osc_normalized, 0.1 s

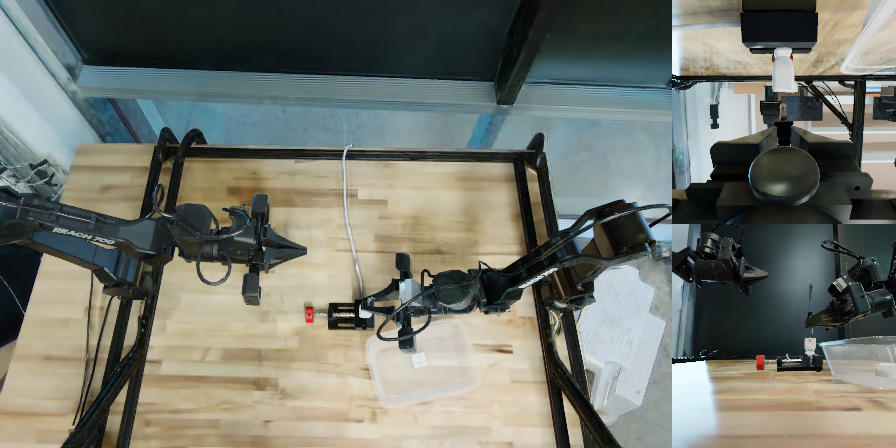R 415 53 118, 96 1 -28, -1 100 0, 13. Camera 468 308 1036, 2 -42 -91, -100 -3 0

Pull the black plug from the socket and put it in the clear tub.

[0.000, 0.001, 0.012, 0.000, 0.000, 0.000, 1.00]
